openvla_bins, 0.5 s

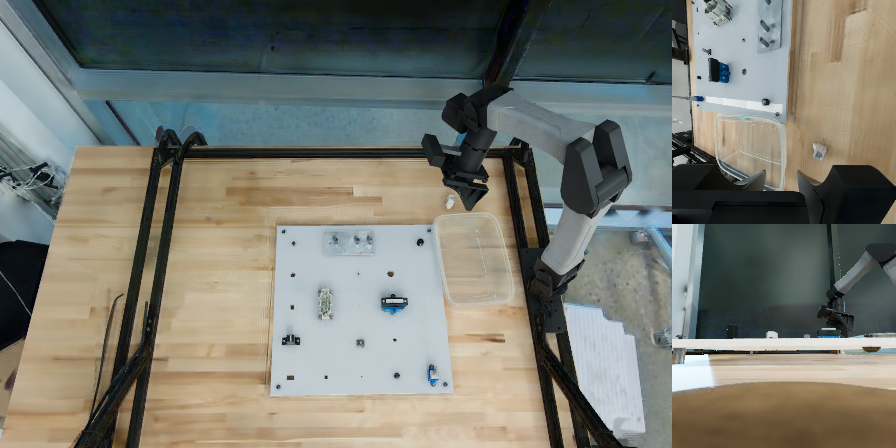R 303 -55 1054, -24 75 62, -6 -64 76, 46. Camera 1040, 1 -40 -92

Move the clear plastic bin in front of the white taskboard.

128 128 128 128 129 128 157
